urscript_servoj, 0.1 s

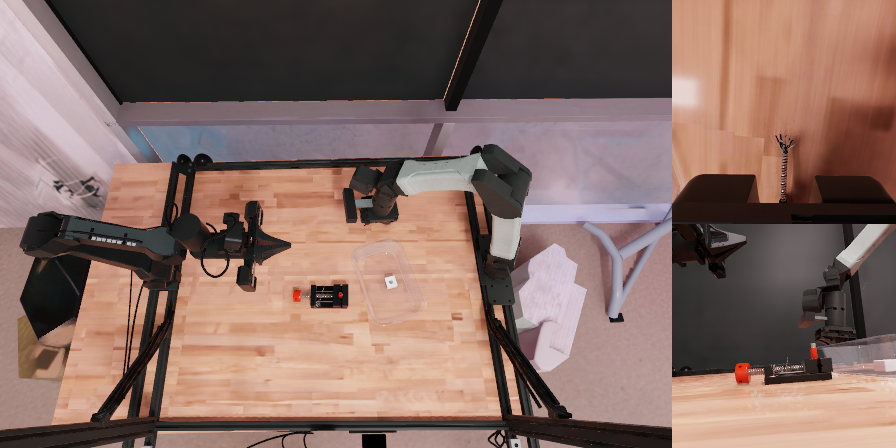R joints -26 110 69 -44 -4 -31, 285 -149 18, 12 2 -99, 10 -99 -1, 9. Camera 447 323 1062, -1 -41 -91, -100 1 1
servoj([-0.4455, 1.9140, 1.2112, -0.7713, -0.0677, -0.5430])
rq_move(226)

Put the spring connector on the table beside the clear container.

servoj([-0.4383, 1.8849, 1.2007, -0.7630, -0.0523, -0.5441])
rq_move(179)
